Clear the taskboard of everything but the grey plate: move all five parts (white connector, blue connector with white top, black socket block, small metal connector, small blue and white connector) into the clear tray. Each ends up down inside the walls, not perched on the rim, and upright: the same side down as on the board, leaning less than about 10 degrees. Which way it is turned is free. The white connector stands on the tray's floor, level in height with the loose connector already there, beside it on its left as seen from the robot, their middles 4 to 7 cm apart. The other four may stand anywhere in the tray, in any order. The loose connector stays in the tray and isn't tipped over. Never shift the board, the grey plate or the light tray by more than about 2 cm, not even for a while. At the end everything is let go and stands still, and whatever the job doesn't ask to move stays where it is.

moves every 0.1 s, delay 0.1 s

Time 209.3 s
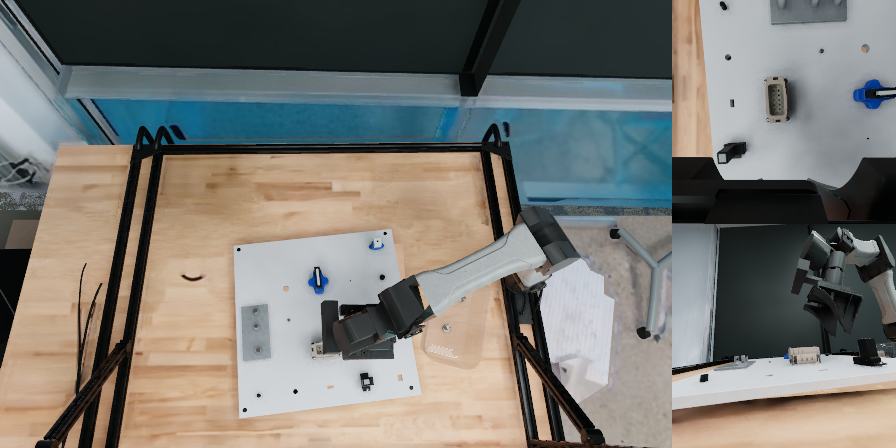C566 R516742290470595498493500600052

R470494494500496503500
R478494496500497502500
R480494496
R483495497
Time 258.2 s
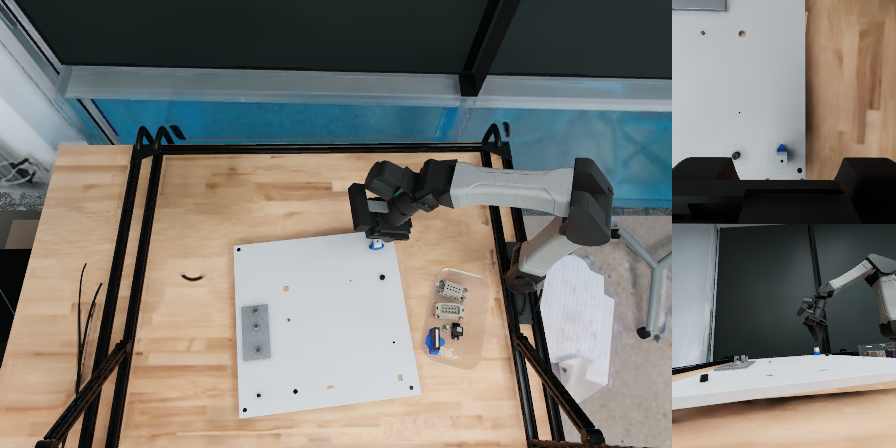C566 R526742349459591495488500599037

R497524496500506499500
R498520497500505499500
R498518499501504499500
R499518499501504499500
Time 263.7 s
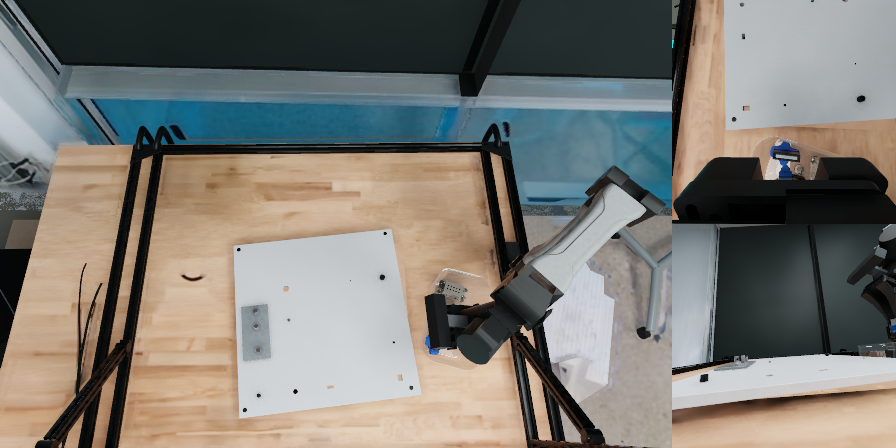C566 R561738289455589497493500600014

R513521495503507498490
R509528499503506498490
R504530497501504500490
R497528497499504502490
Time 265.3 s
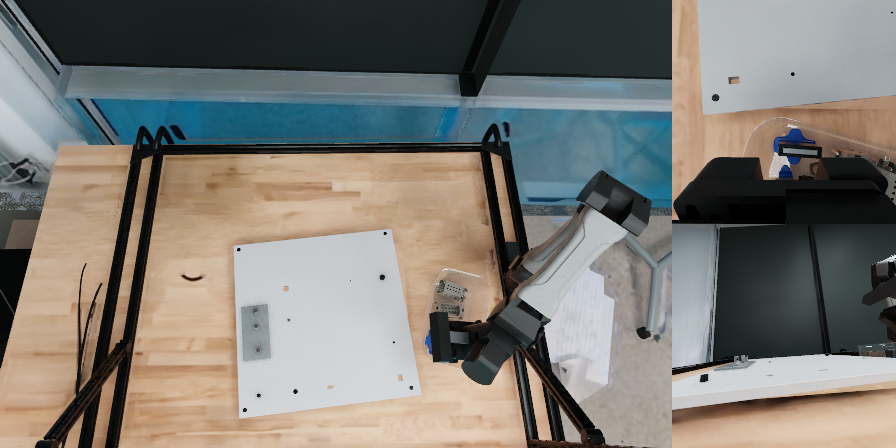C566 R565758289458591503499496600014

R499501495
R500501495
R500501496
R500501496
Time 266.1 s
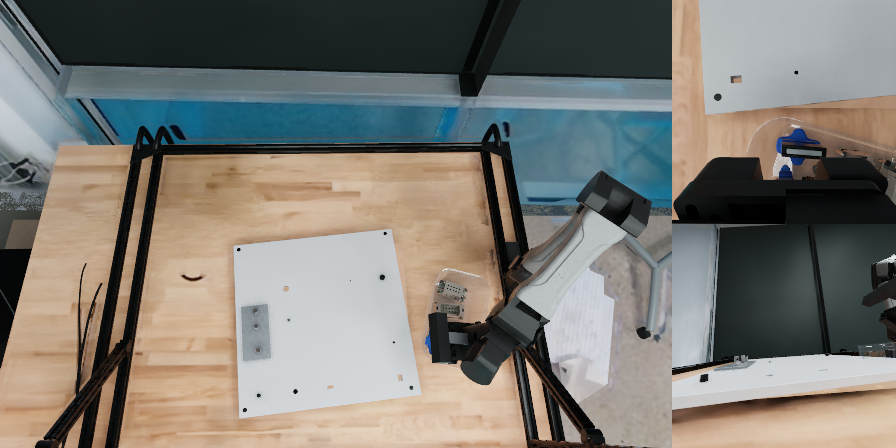C566 R565759288458591501499499600014

hold
hold
R500500500500500500514
R500500500500500500511
R500500500500500500510
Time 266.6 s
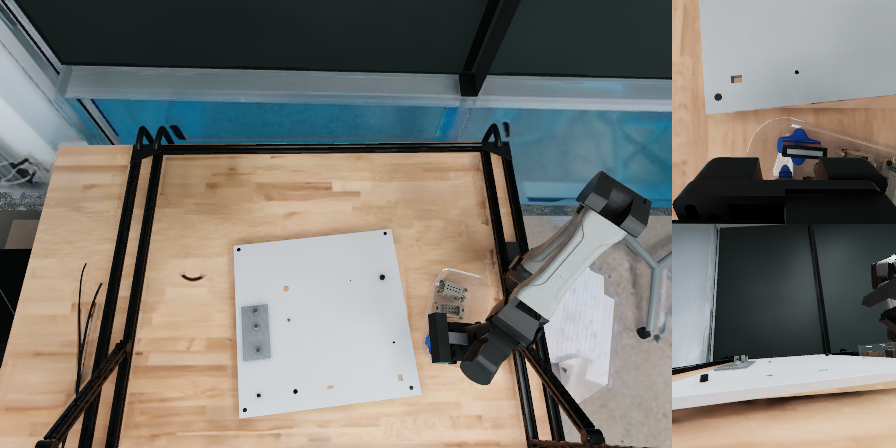C566 R565759288459591501499499600029

hold
hold
hold
hold
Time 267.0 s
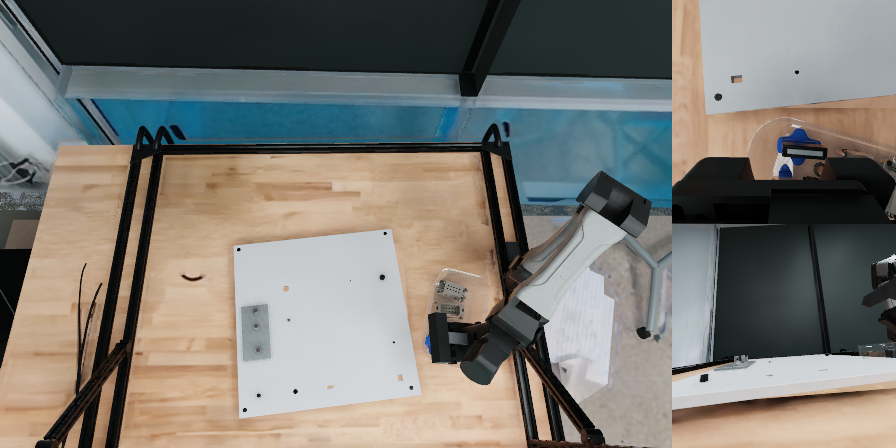C566 R565759288459591501499499600023

R501494500
R502488500
R505472503500501499500
R509457505500502498500
R514444512499507494500
R520440522499511490500
R526445534501515485500
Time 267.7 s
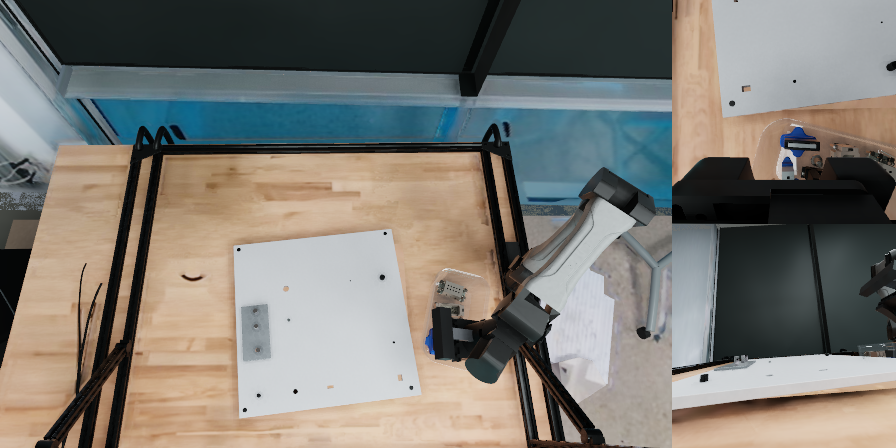C566 R565745287460592499505503600023

R533450542502517481500
R534460539502514481500
R532466532502511483500
R527478522502506488500
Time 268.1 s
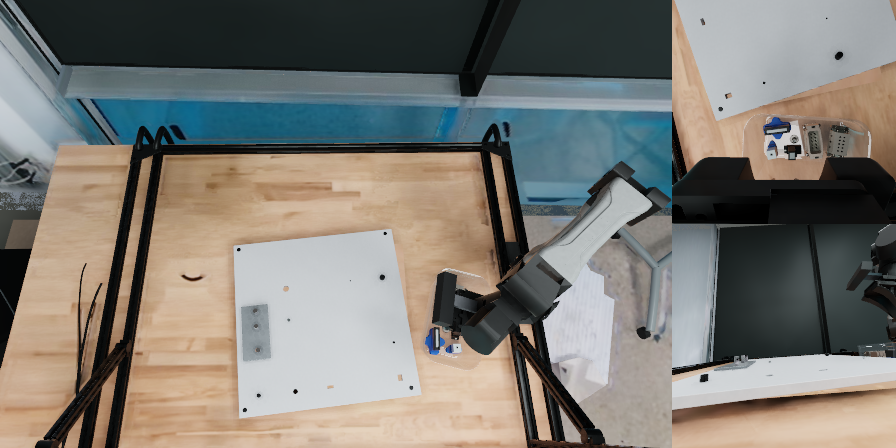C566 R569733297473596504523502597023

R522486514502502492500
R517491509502500495500
R512491507
R509491505
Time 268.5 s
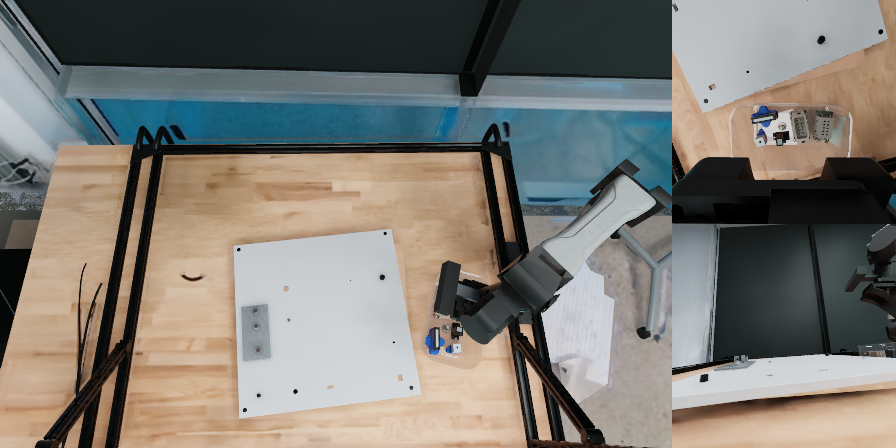C566 R573731299479598506526499597023

R507491504
R506491503
R504493502
R502497501
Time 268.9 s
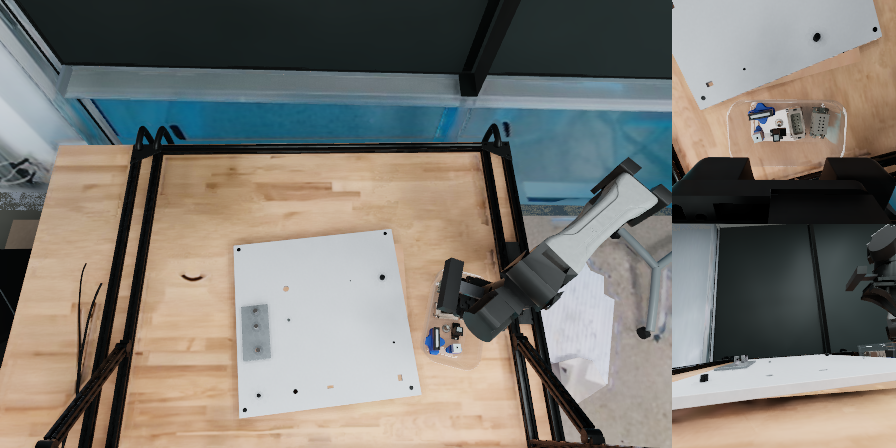C566 R575729300480598506526499597023

hold
hold
hold
hold
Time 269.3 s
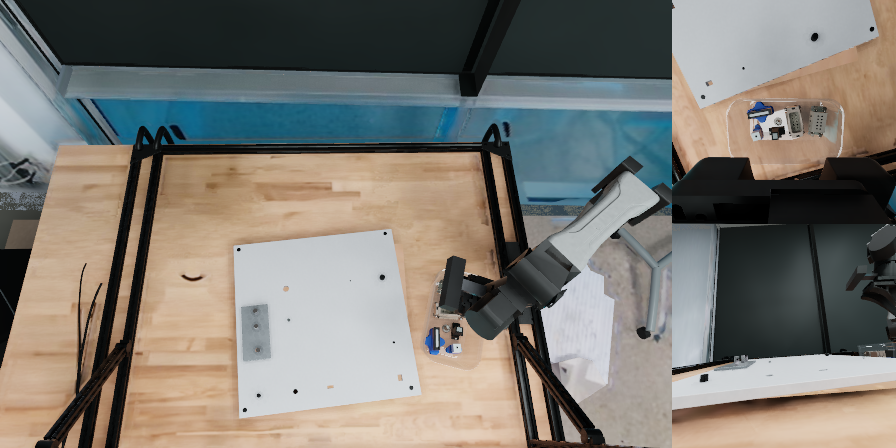C566 R575729300480598507526499597023

hold
hold
hold
hold
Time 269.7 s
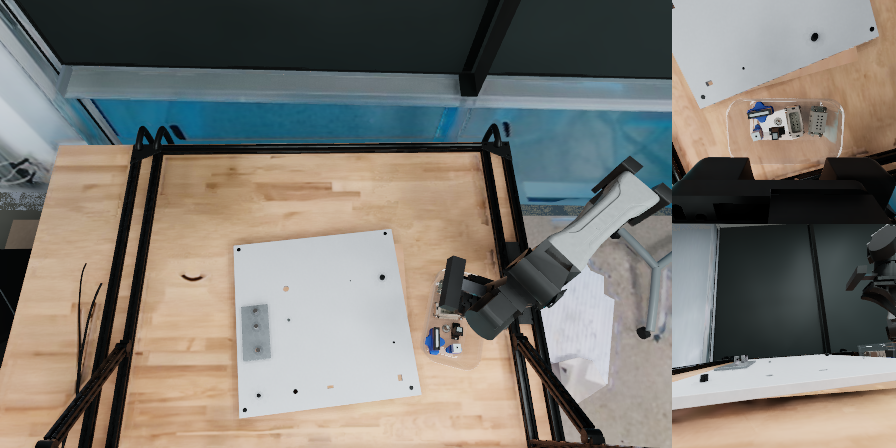C566 R575729300480598507526499597023

hold
hold
hold
hold
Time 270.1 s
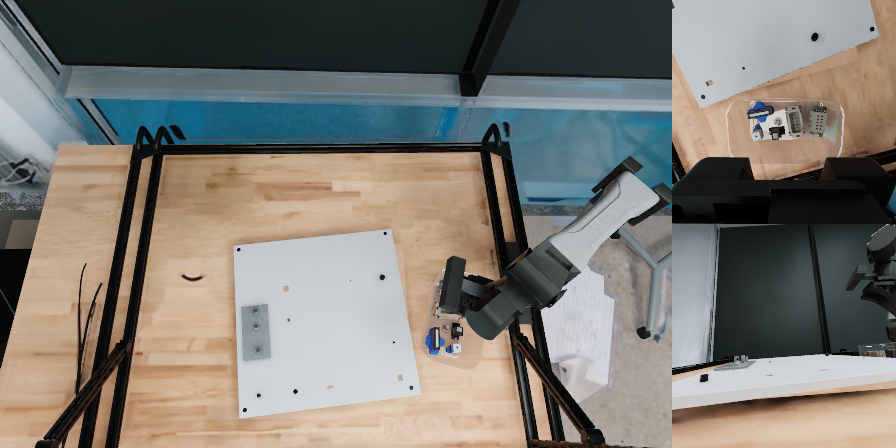C566 R575729300480598507526499597023

hold
hold
hold
hold
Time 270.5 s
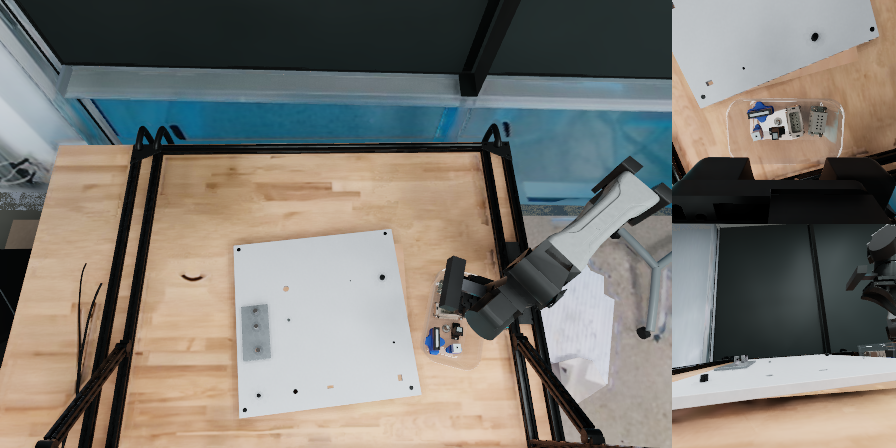C566 R575729300480598507526499597023

done
